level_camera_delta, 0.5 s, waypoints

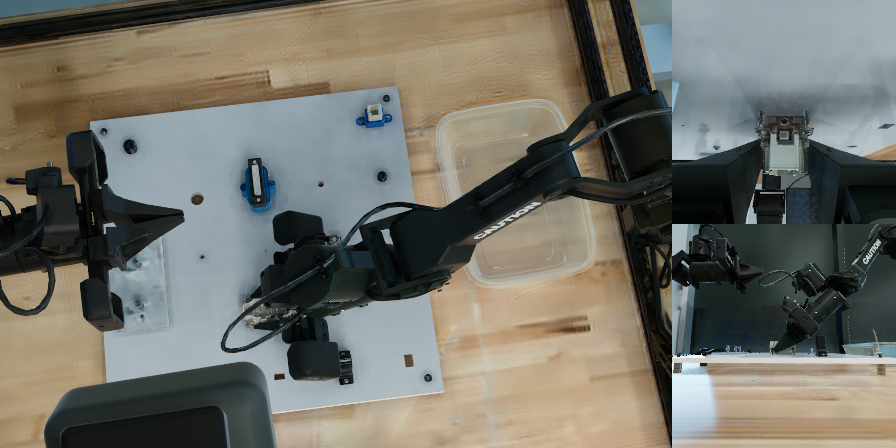R -84 1226 267, -73 68 -8, 12 1 -99, 32. Camera 1271, 0 96 29, 100 0 0

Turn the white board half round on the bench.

R509494491501470499468
